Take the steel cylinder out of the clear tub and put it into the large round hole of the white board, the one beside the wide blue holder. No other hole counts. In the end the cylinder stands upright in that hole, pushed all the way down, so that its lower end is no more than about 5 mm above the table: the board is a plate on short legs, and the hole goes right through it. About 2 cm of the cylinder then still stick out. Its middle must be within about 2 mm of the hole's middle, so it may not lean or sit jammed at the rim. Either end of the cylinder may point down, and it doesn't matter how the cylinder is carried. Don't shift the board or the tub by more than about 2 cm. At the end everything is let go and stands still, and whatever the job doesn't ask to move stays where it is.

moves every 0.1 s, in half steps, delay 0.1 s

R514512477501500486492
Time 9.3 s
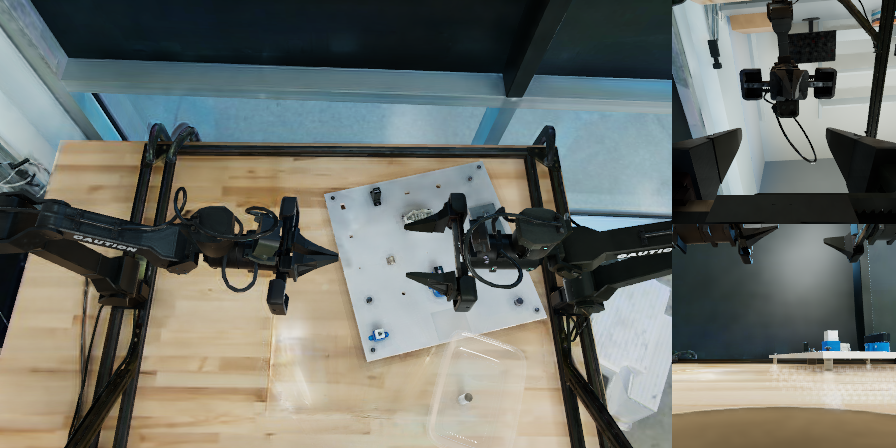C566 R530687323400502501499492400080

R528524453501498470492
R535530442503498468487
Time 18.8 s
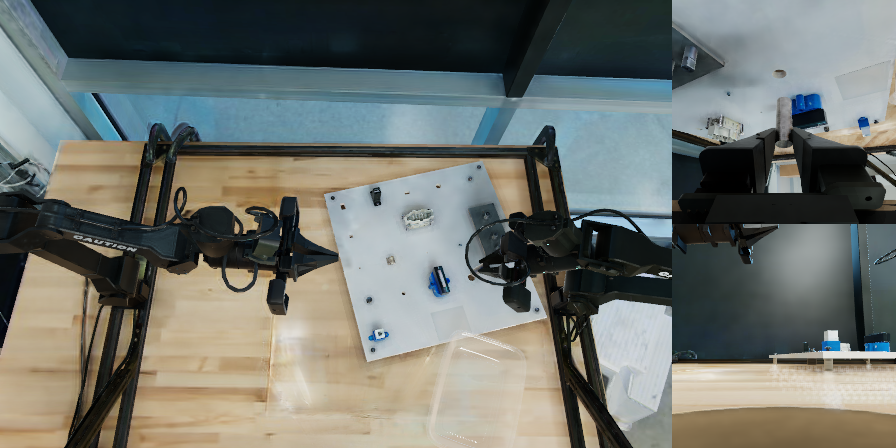C566 R574738335432572511478494403015

R500510504
R500510504
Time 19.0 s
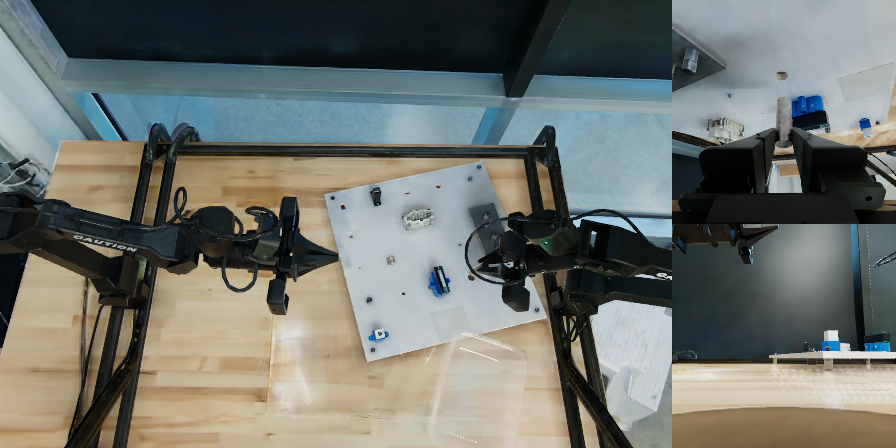C566 R574739335432572511478494403015

R498504502
hold
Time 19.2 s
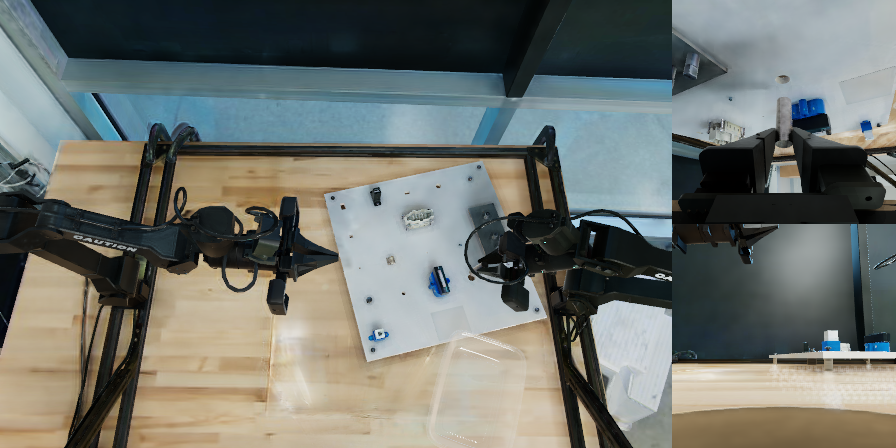C566 R574740335432572511478494403015

hold
hold
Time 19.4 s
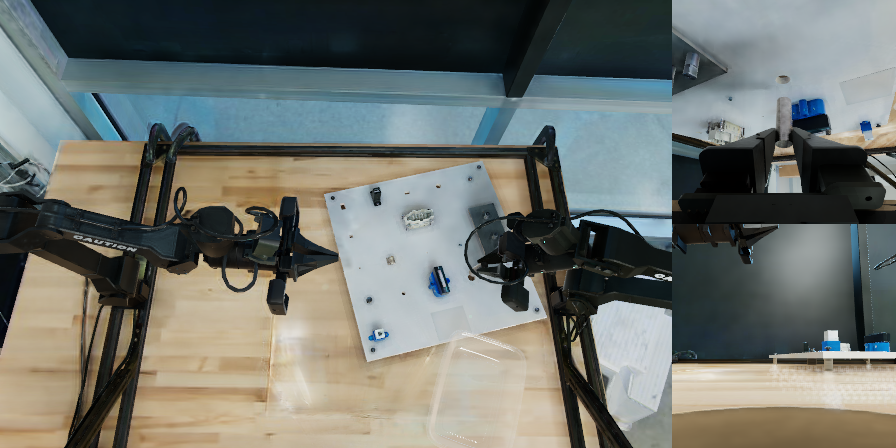C566 R574740335432572511479494402015

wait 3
R498504500
R498508498
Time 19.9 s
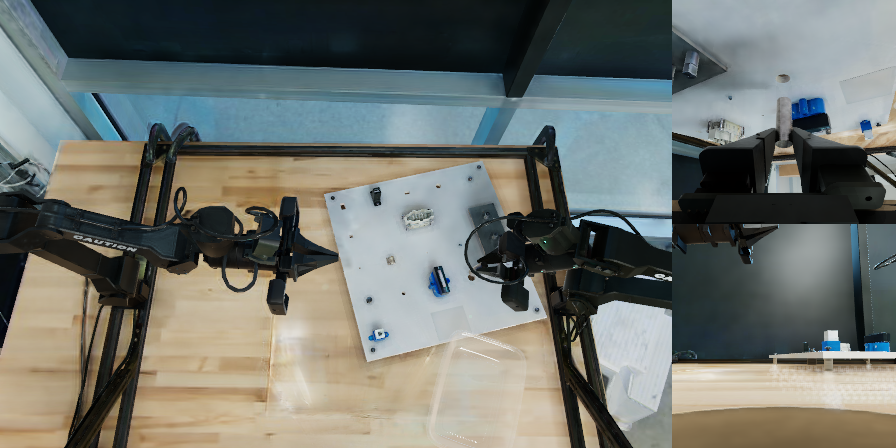C566 R574740335431572511479494403015

R498512498
R498510498
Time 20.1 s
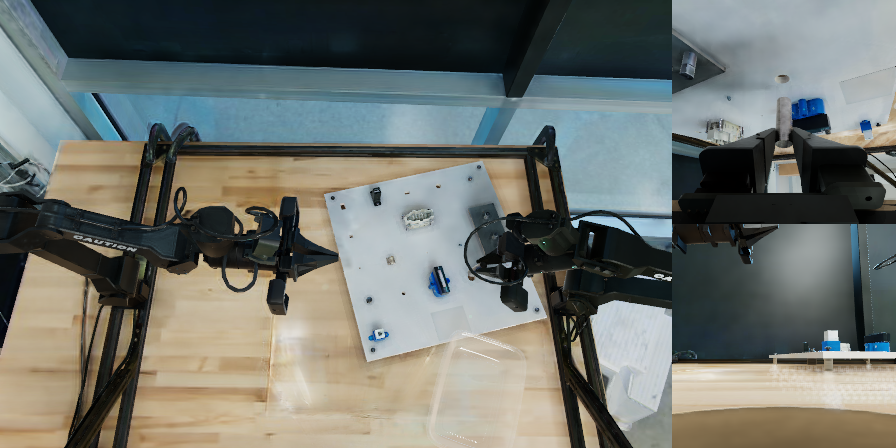C566 R574741335431571511479494402015

R498510498
R498512498
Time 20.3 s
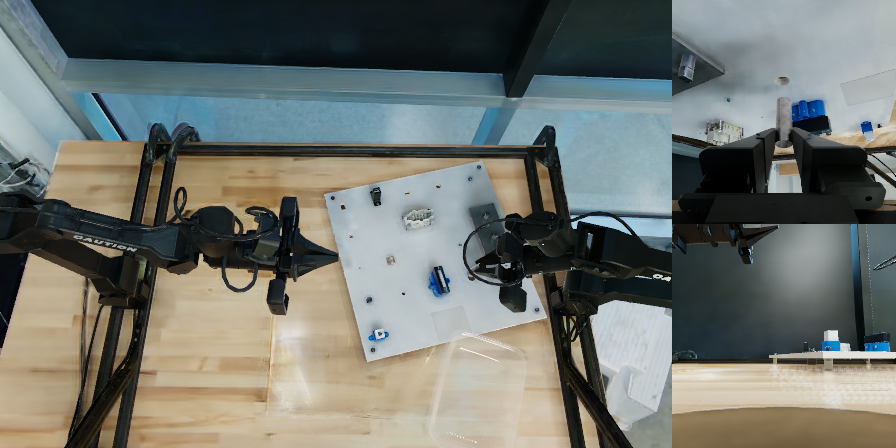C566 R573742335431571511479494402015

R500512500
R500514500
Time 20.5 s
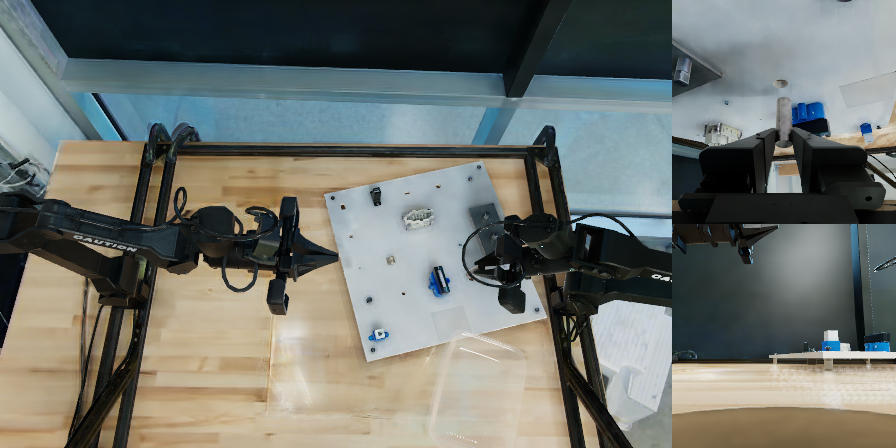C566 R573743335431571511479494402015

R500512498
R502510500
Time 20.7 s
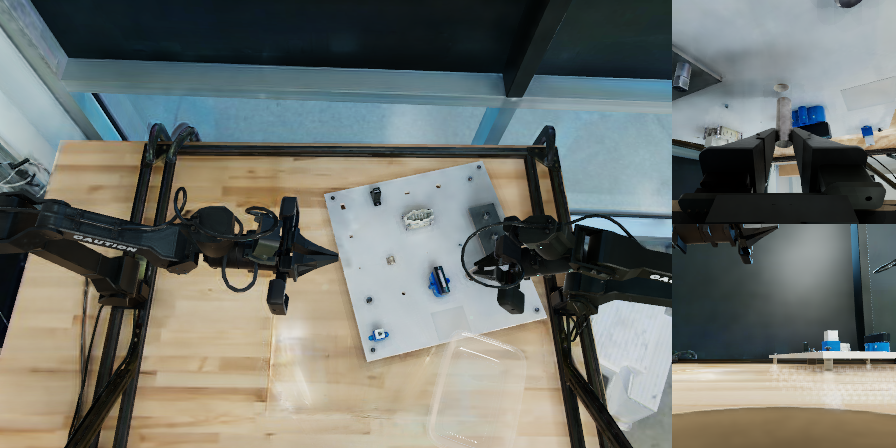C566 R573744335431571511479494402015

R504510500
R506510499
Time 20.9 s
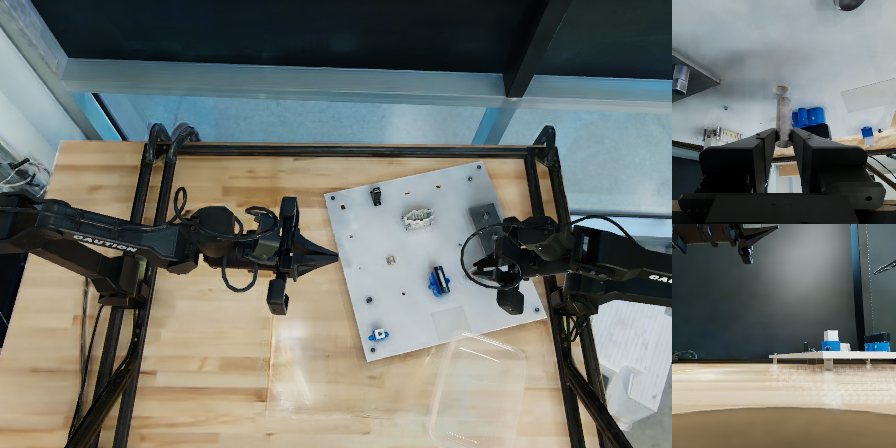C566 R573744335431571511479494402015

R506508499
R506508499
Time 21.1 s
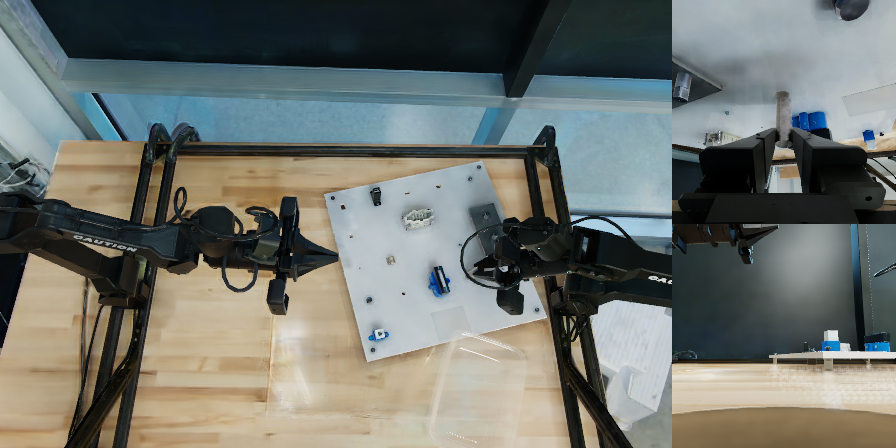C566 R574746335431572511478494403015

R506510499
R506510499
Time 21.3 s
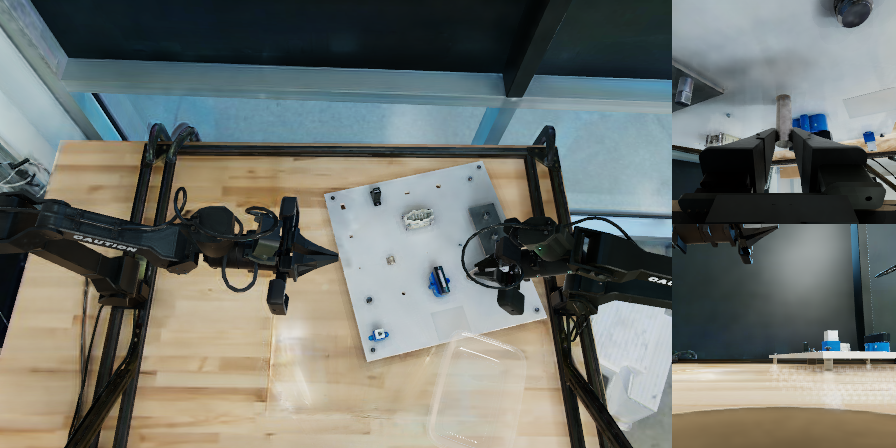C566 R574746335431572511478494403015

R506510499
R500500500
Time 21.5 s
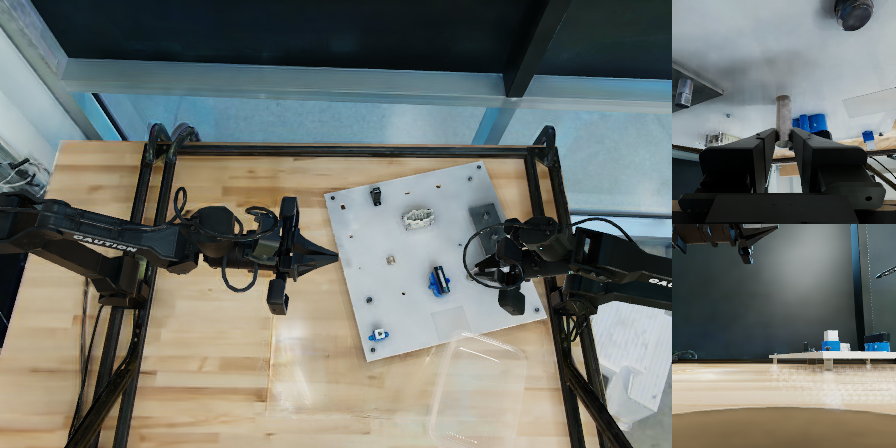C566 R574746335430571511478494403015

R500500500
hold
